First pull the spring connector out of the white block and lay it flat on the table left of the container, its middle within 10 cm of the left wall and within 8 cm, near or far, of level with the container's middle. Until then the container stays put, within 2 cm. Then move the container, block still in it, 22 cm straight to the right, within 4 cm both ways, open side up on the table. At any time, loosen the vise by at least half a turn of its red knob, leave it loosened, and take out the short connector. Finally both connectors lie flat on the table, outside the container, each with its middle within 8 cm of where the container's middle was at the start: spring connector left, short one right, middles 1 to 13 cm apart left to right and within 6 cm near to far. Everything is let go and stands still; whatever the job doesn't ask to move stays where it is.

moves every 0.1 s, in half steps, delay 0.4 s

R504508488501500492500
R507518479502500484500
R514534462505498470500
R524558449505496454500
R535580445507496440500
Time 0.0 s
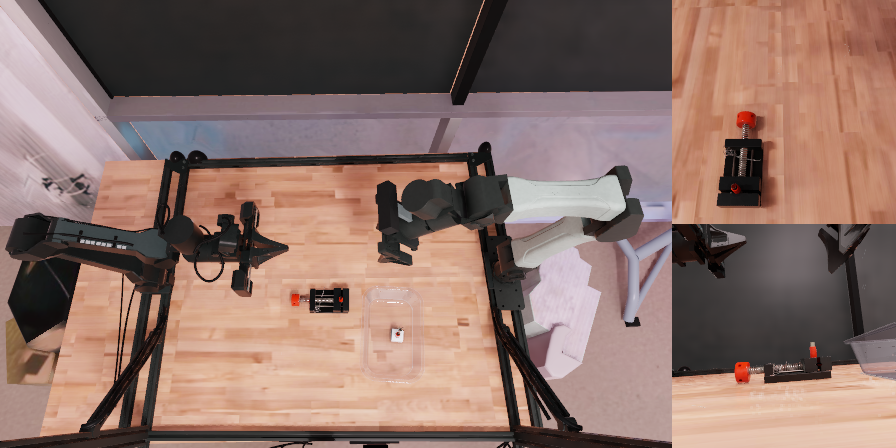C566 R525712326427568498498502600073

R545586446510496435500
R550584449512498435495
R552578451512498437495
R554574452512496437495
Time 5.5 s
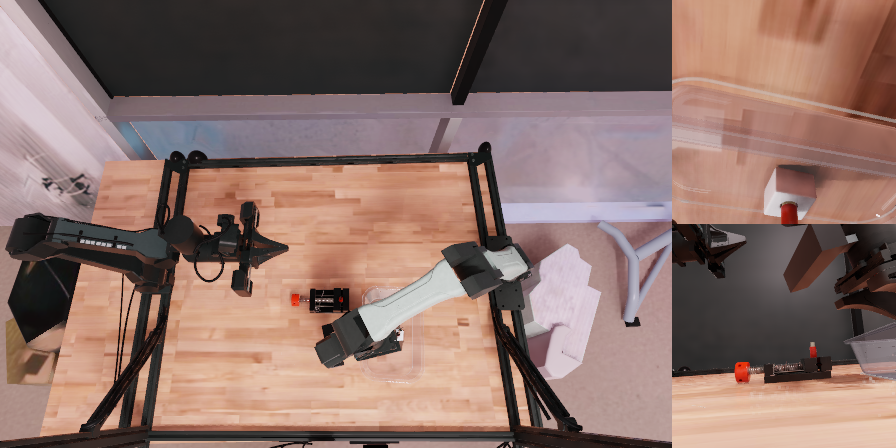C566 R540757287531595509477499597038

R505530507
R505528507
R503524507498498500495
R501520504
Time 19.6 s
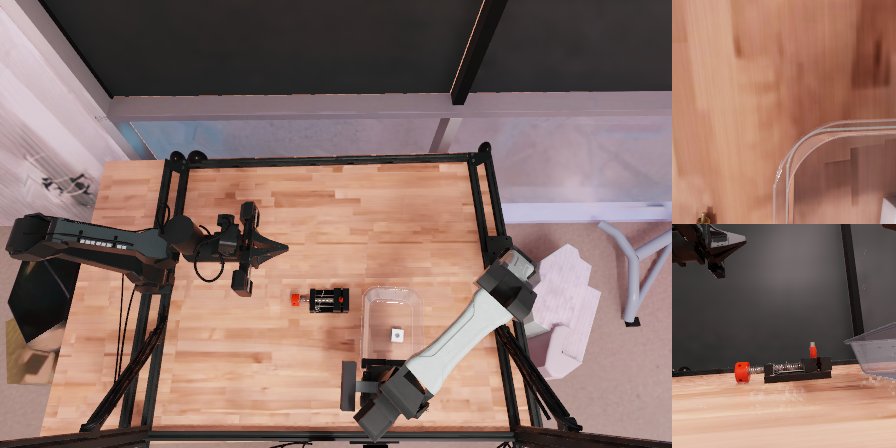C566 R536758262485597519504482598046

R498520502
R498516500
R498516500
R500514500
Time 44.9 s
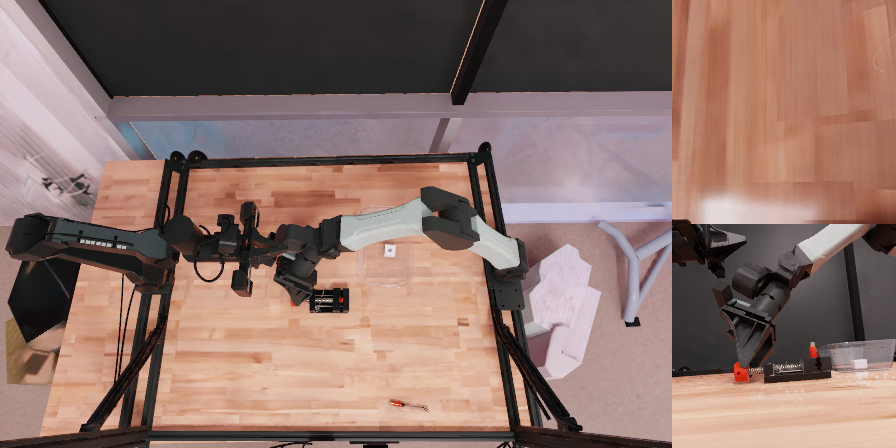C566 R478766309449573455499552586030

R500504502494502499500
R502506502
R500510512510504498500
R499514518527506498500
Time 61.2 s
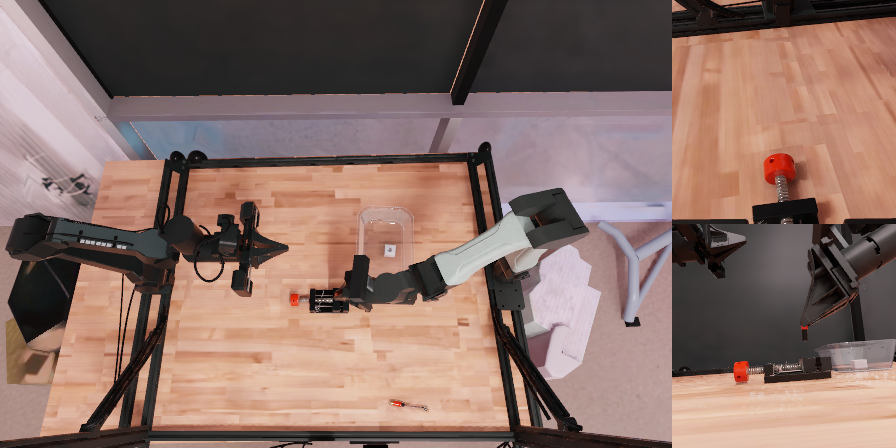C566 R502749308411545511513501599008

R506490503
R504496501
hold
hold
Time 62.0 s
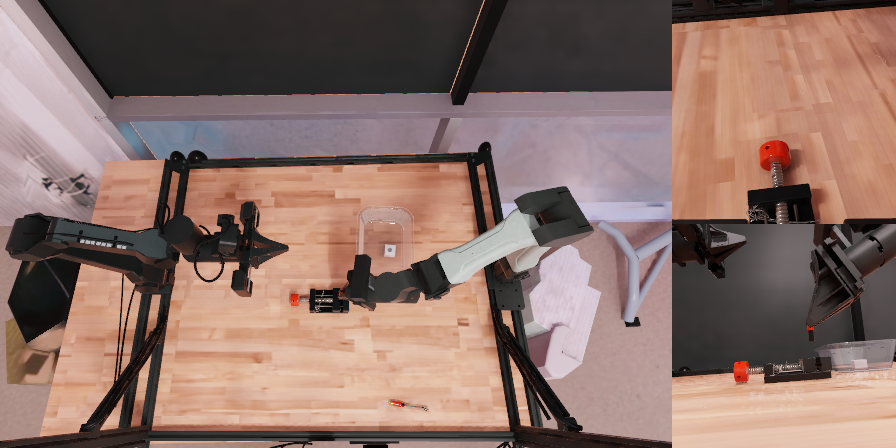C566 R505749308413548511512499599008

R523508483512472477493
R527506482514466472493
R529502480517462468493
R533502483517462466493
R539508486520462465493
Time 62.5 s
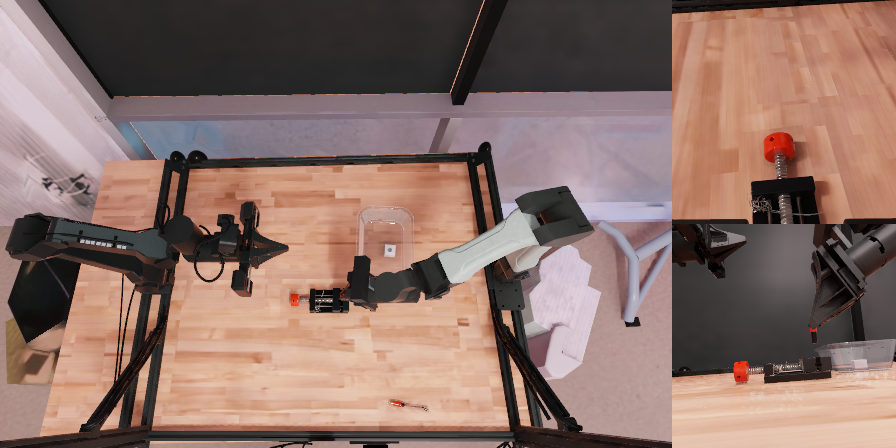C566 R506751307415552508508498600008

R542514488520462463493
R546516489520462461493
R545516487520460461493
R545520487520460461493
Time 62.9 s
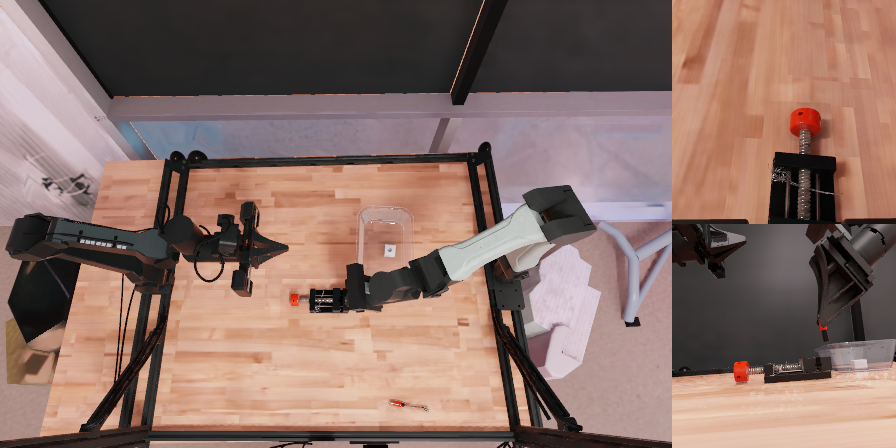C566 R509750304422563498491492599008

R547528485521460459493
R551538486523460455493
R553544486523460453493
R555540484523458453493
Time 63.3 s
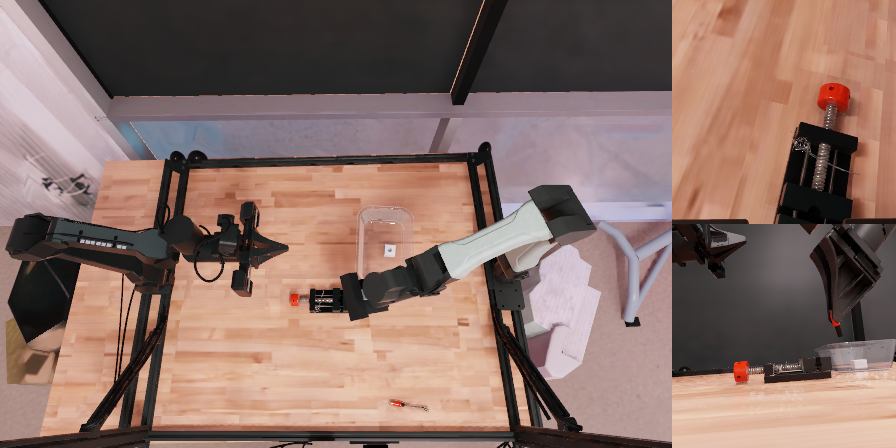C566 R514749303434574492473487595008

R555536482521458455493
R553534482521458455493
R553534484521458455493
R551536486521458455493
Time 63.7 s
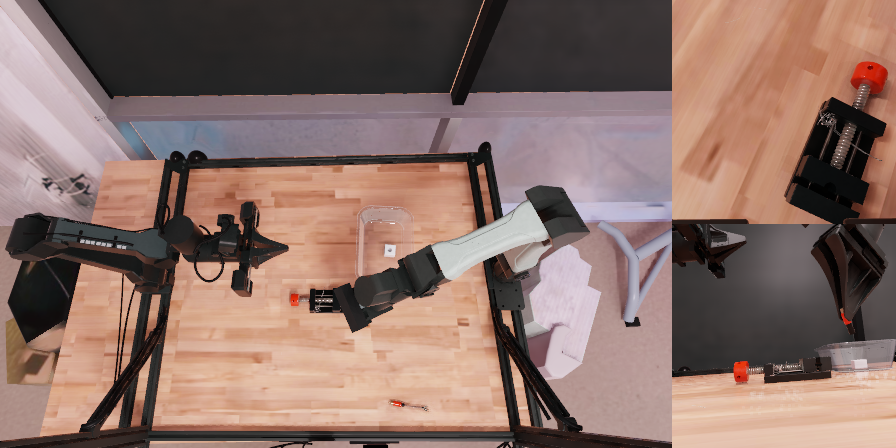C566 R519749302449585489456485589008

R553536486521458455493
R550538489521460455493
R550536491523462455493
R548538493529474458493
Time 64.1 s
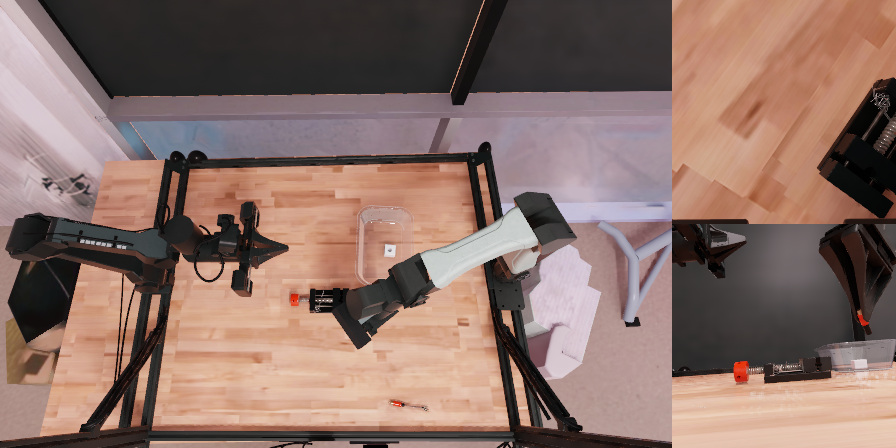C566 R524751299467594489439488578008

R547538495535484459493
R547540497541490460493
R544542503547496461493
R542544506550500463493
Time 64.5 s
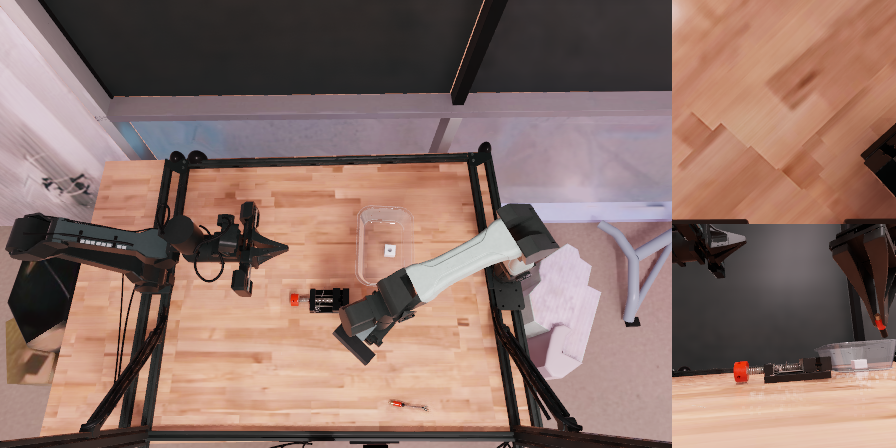C566 R529753297487599493425495566008

R539546508552500463493
R537544510550500465493
R533540509545500468493
R526530512538500474493
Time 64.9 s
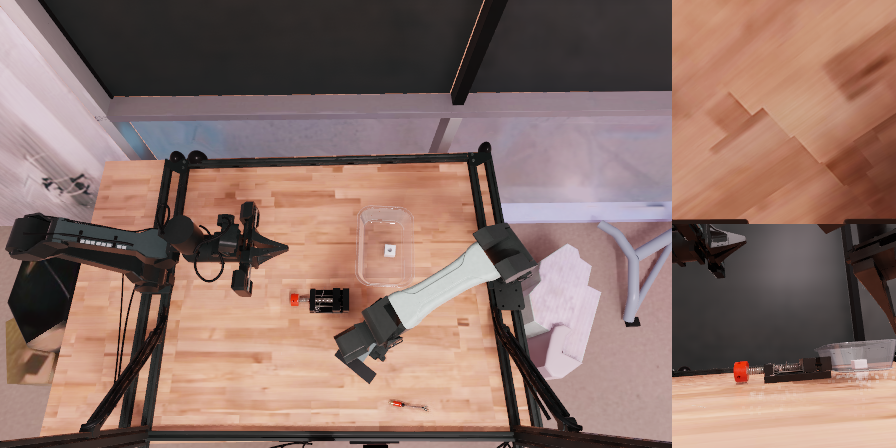C566 R534758294506600507421500561008

R521526511529498482493
R517524511522496489493
R513528508517496493493
R512534504513496494493
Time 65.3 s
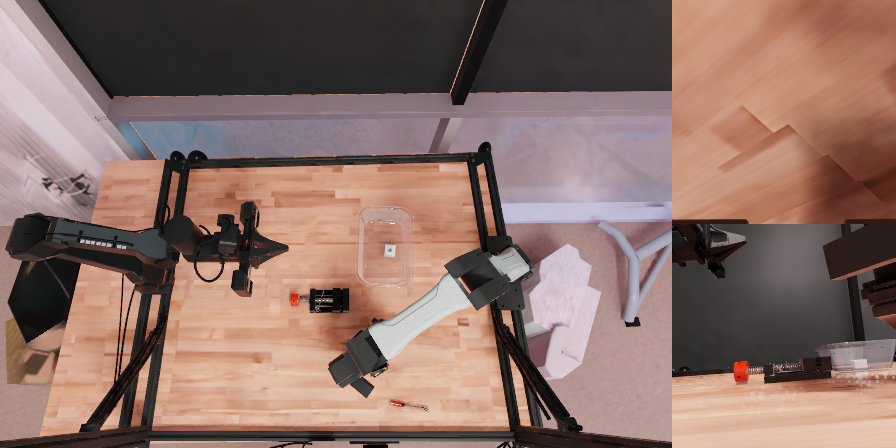C566 R538764293522594526421502561008

R510540503513496494493
R508540503511496494493
R506538503511496496493
R504534503509496497493
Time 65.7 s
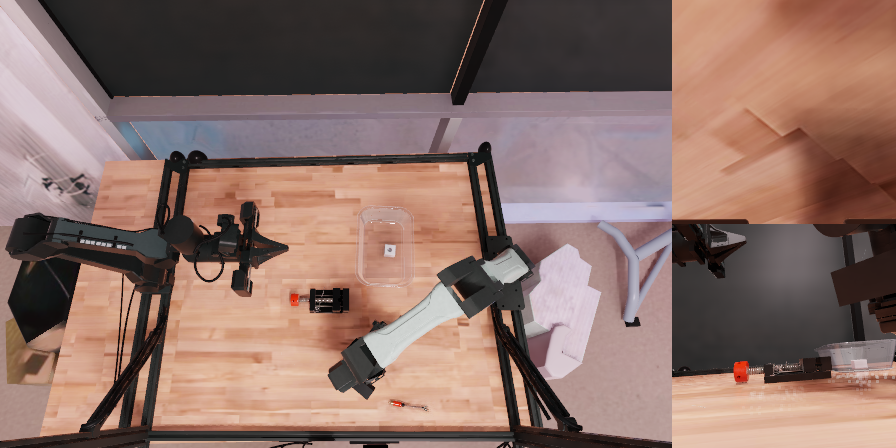C566 R540764294526591531421502561008

R504530503509496497493
R504530503509496497493
R504530503509496497493
R504530503509496497493
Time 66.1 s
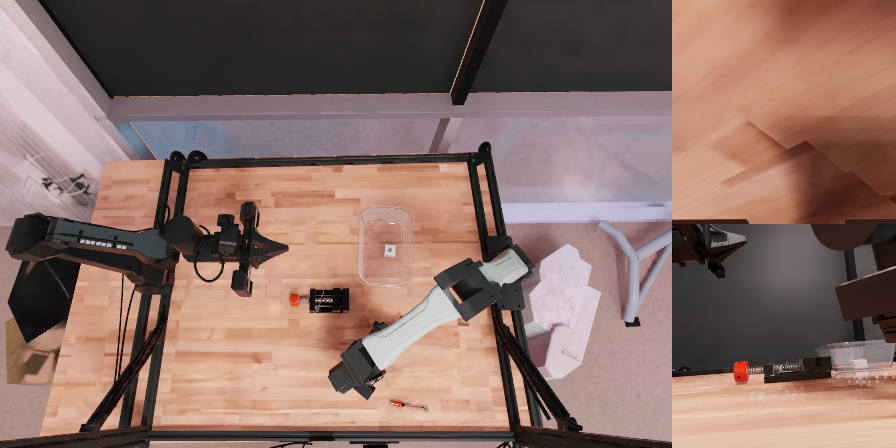C566 R540766294528590532421502561008

R502526502508496499493
R500518500
R496508499
R498504502
hold
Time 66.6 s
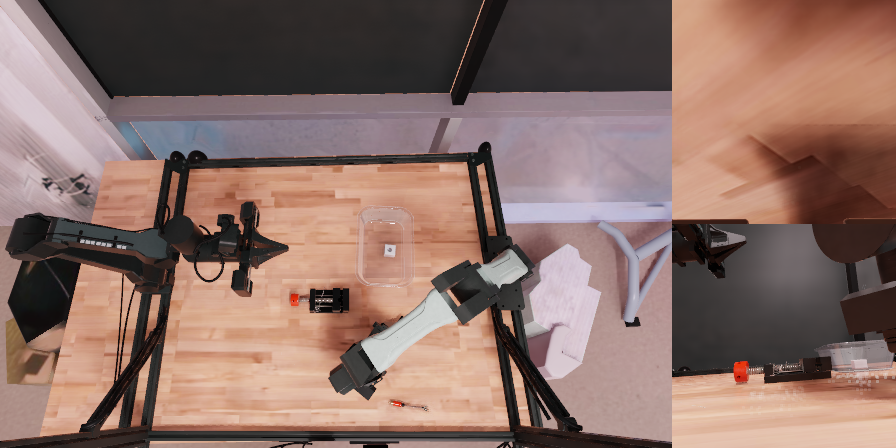C566 R541768294529589535420502561008

hold
hold
hold
hold
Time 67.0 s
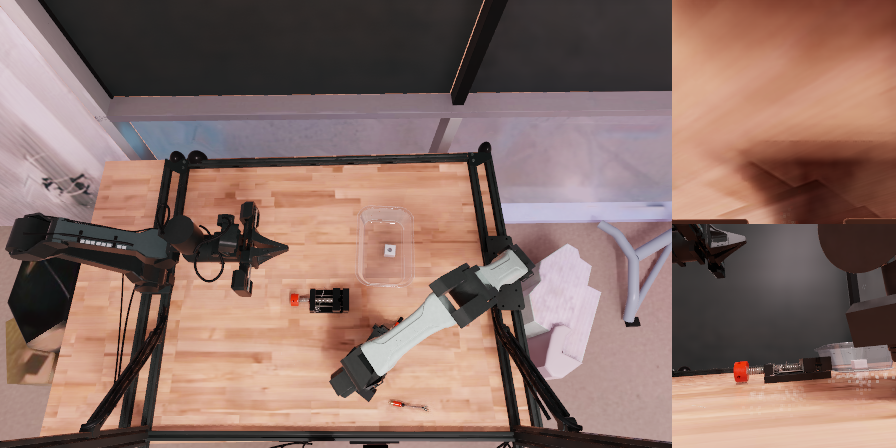C566 R541769294527589537420500560008

R500498500500500500517
R500498500498500500517
R500498500498500500516
hold
hold
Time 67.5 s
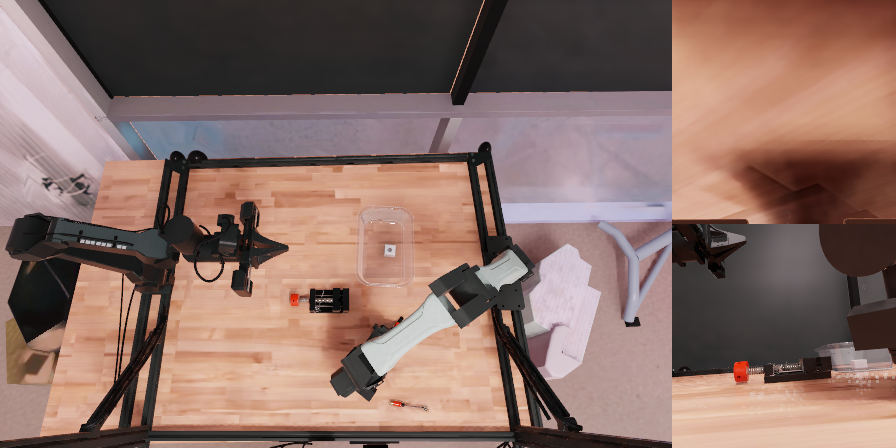C566 R541770294527589537420500560008

hold
hold
hold
R501488494499512504500
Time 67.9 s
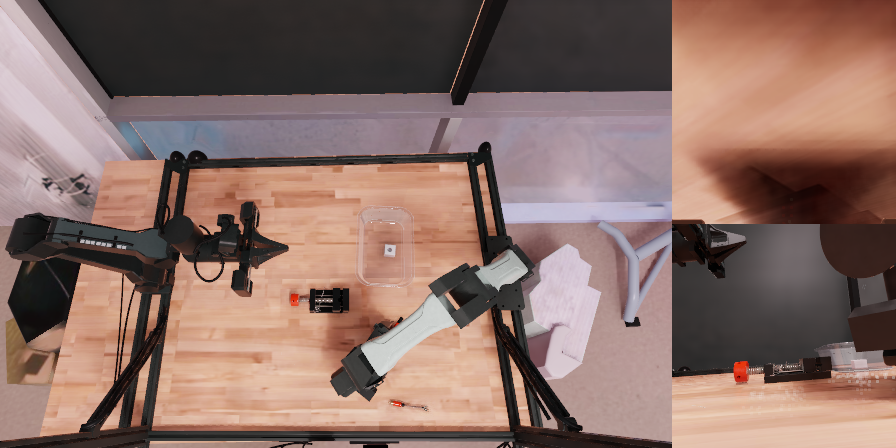C566 R541770294528589537420500560024

R503476492499524508500
R503458490498538512500
R504442486496550516500
R501432478493556519500
R499422469493558521500
R496428457493558521500
R500438447493558521500
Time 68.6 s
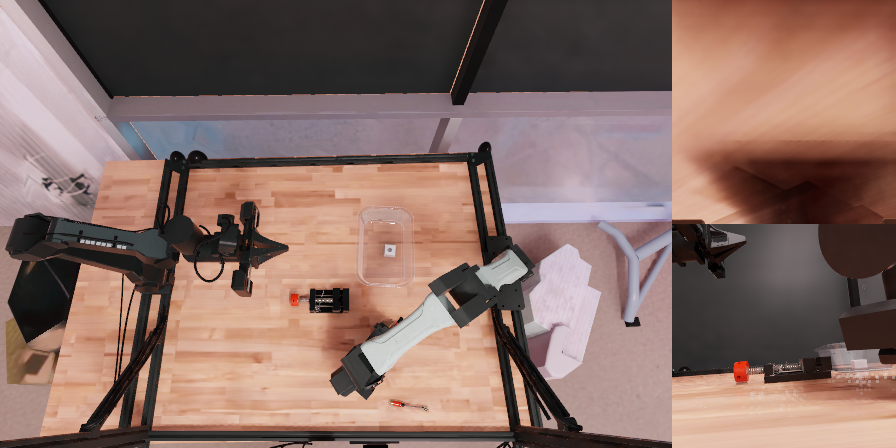C566 R542770294528589536425497566024

R503450440493558519500
R506454436493558517500
R504454432493558519500
R501452429493556519500
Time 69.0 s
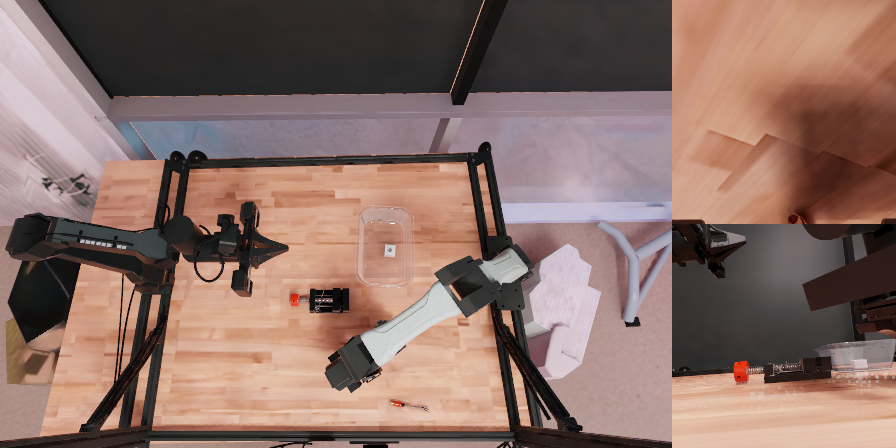C566 R541764290527592528444492583024

R502452423493556521500
R498452421490554523500
R498454421490556523500
R492454420490556527500
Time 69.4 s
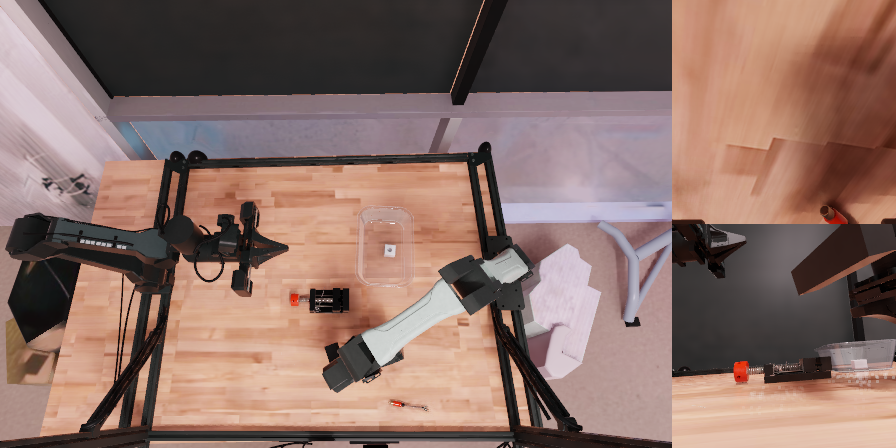C566 R541762283526594520469488594024

R486456419490556527500
R484456419488556528500
R484456419488556528500
R484456419488556528500
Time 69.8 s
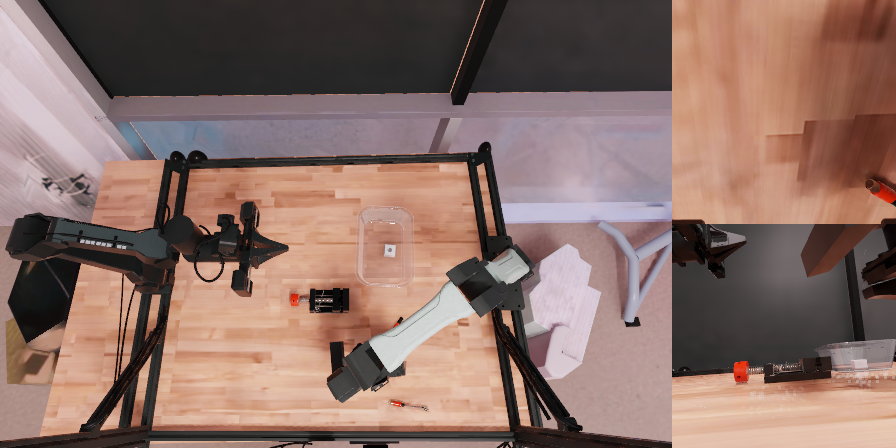C566 R543760274523596515494486599024

R487460439489542521500
R488464446489538519500
R487466450489536519500
R487464452489534519500
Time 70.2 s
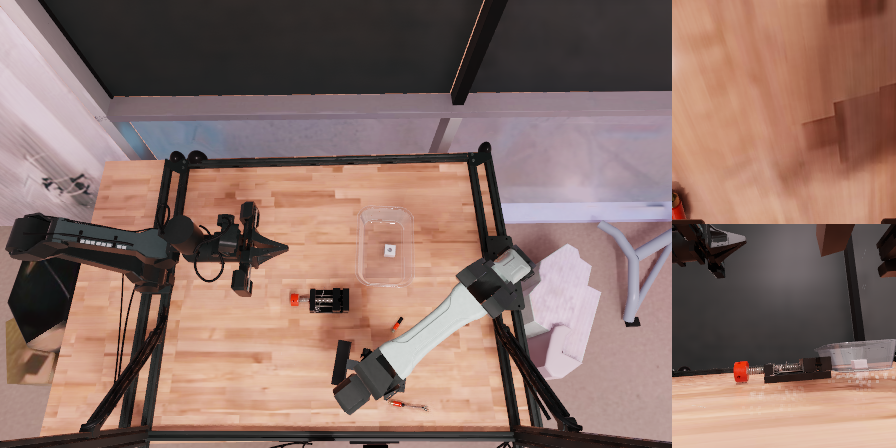C566 R542758265516598510519487597024

R490464460489526517500
R495466467492520513500
R494468473492518511500
R496470473494516511500
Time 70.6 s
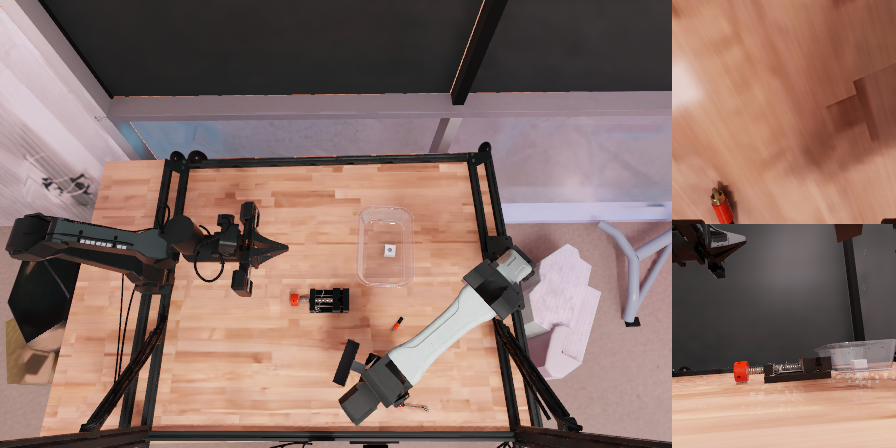C566 R542757258510599507537490592024

R496468473492516511500
R496468475492514511500
R495466477492510513500
R495466479492506511500
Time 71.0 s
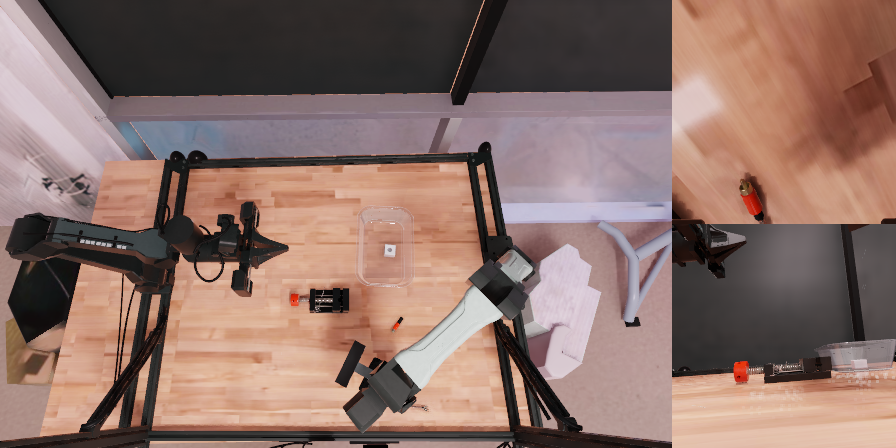C566 R541756254507600504546493589024

R496468485494504511500
R498470490495502509500
R495470493495502509500
R495470495497502508500
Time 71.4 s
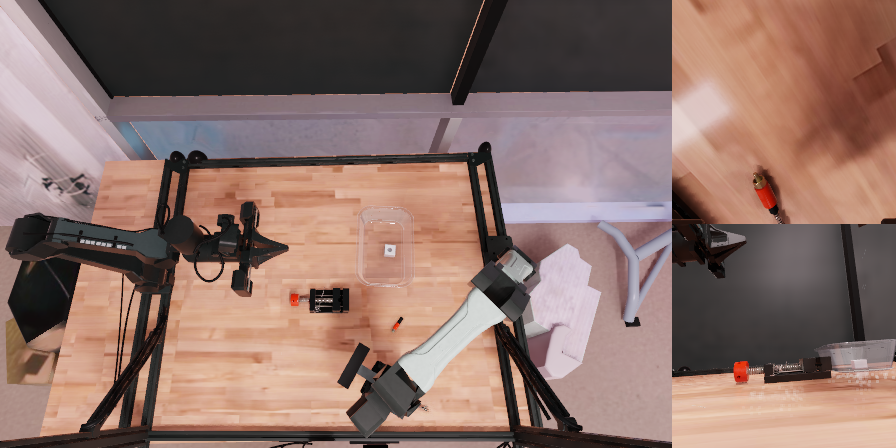C566 R541756251505600503550495586024

R496470497497502508500
R496472497497502508500
R496474497497502508500
R498480498
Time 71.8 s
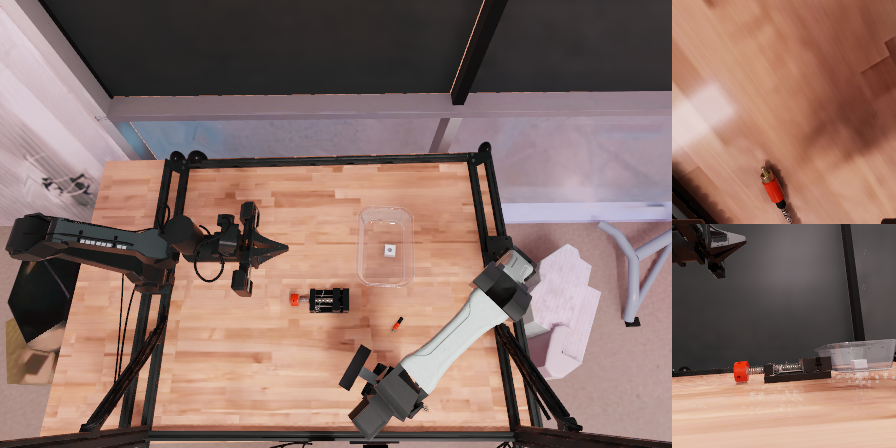C566 R542756250504600502551496586024

R500494500
R500504502
R500506502
R502506502
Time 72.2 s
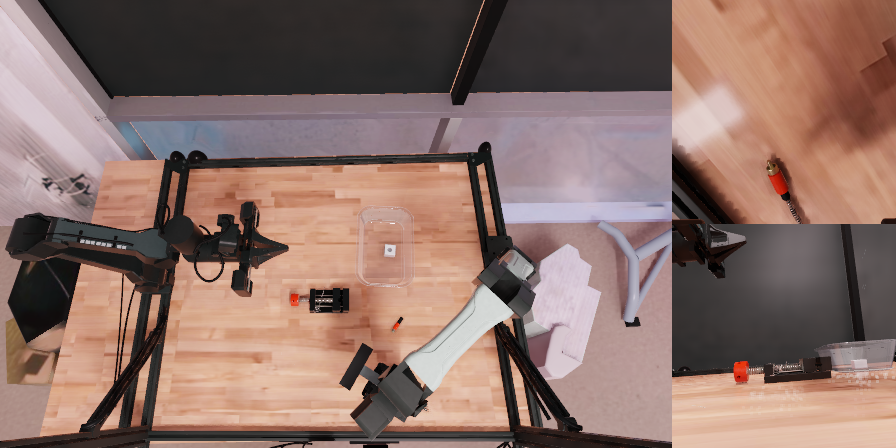C566 R541752249501600500552499586024

R502506502
R502506502
R502506500
R502506500
R502506502
R502506502
R502516502500486498500
R501524504500472498500
R498538502500456500500
R496554501500446498500
R496568499502442498500
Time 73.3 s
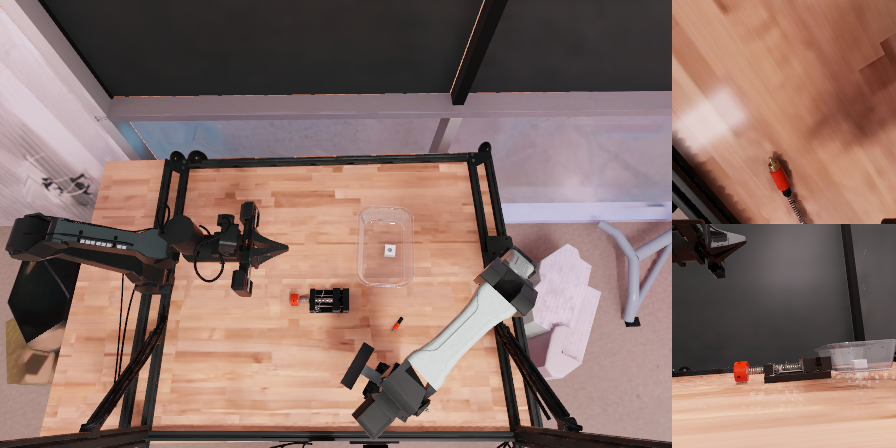C566 R541751249500600500552500586024

R496578499503442496500
R498574498502448498500
R498564498500458498500
R498554498500468498500
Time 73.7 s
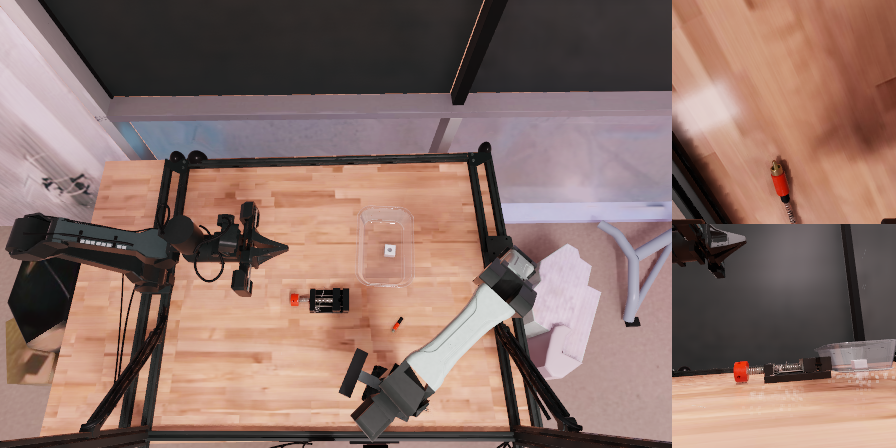C566 R541754250499600499537501593024

R497548495500480498500
R499546496500488498500
R500546498502492498500
R502546498503494496500
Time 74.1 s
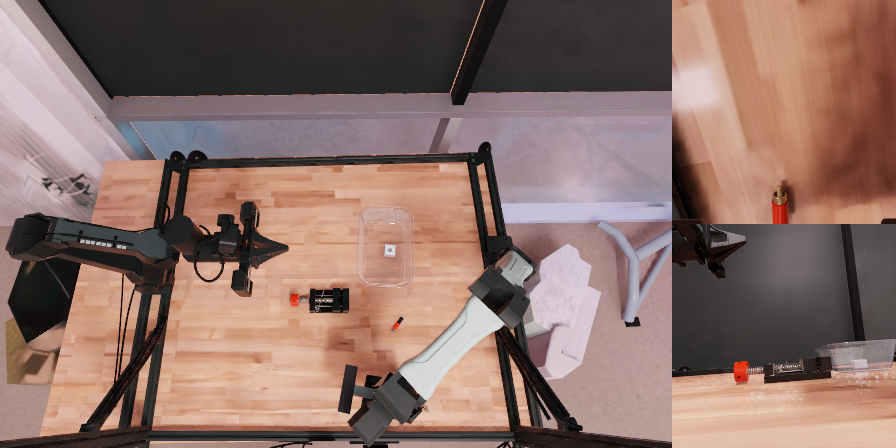C566 R541761250500600500516500599024

R500540498503496496500
R500540498
R502540500
R504538501503496496500
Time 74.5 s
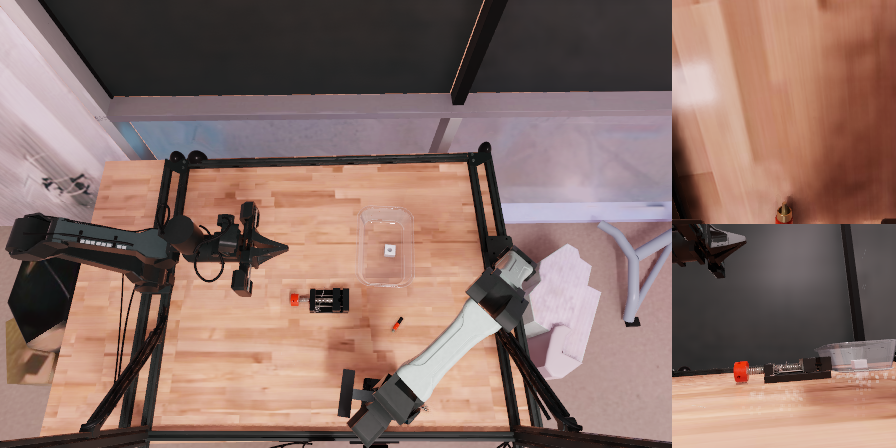C566 R540765249499600499512501599024

R504534501503496496500
R502530500503496496500
R502528500503496496500
R504528501503496496500
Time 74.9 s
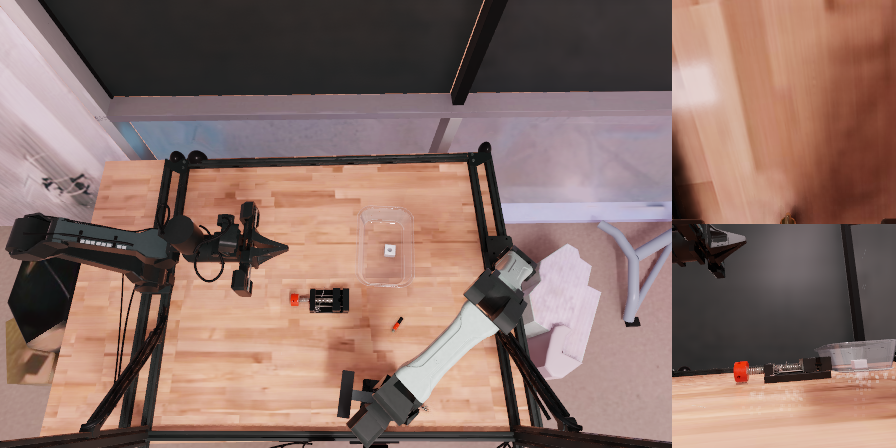C566 R540767249499600499512501599024

R504524501503496496500
R502514500
hold
hold
